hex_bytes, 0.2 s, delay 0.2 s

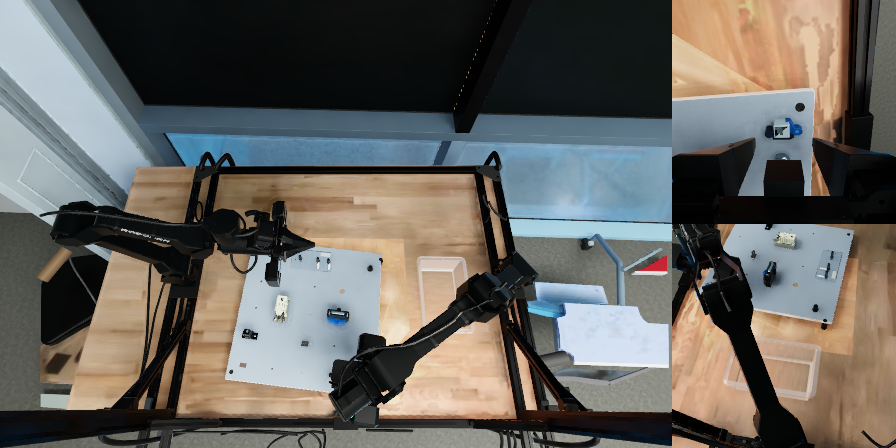R 57 965 58, -14 99 2, -16 0 -99, 57. Camera 1036, -1 90 44, 100 1 0

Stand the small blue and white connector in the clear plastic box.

8128028657FA7FE7F2458
